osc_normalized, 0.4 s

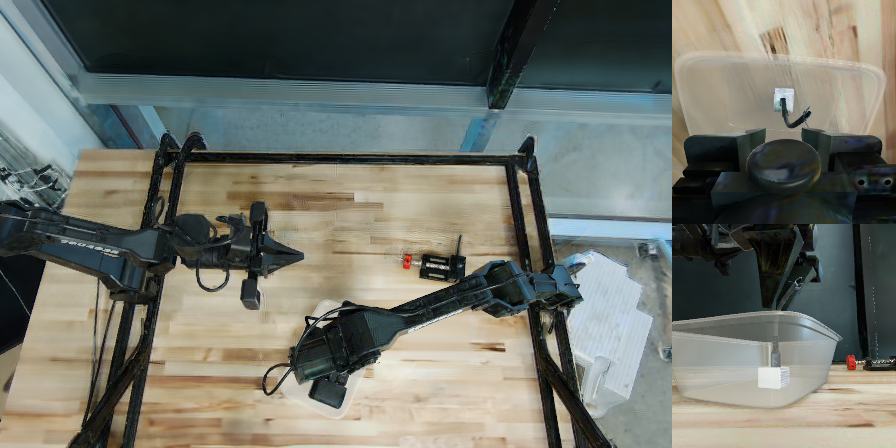R 472 151 99, 19 -5 -98, 32 95 1, 36. Camera 465 296 1044, 1 -42 -91, -100 -2 0

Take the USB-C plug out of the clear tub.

[0.018, -0.003, -0.052, 0.004, 0.044, -0.009, 0.10]
